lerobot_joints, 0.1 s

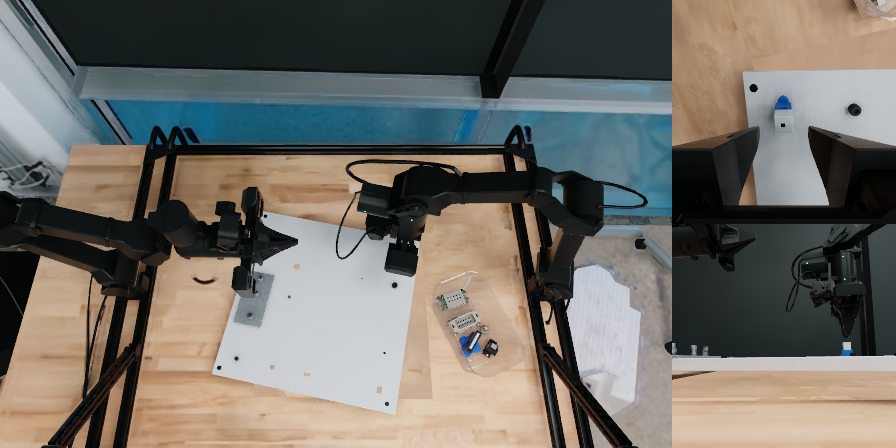R joints -13 104 79 -65 0 -1, 320 -71 90, -1 0 -100, 21 98 0, 40. Camera 456 316 1024, 1 -42 -91, -100 -2 0
{"j1.pos": -12.5, "j2.pos": 104.3, "j3.pos": 79.1, "j4.pos": -65.5, "j5.pos": 0.1, "j6.pos": -0.5, "grip.pos": 50}

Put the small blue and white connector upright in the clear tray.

{"j1.pos": -12.5, "j2.pos": 104.5, "j3.pos": 78.4, "j4.pos": -64.6, "j5.pos": 0.2, "j6.pos": -0.5, "grip.pos": 50}
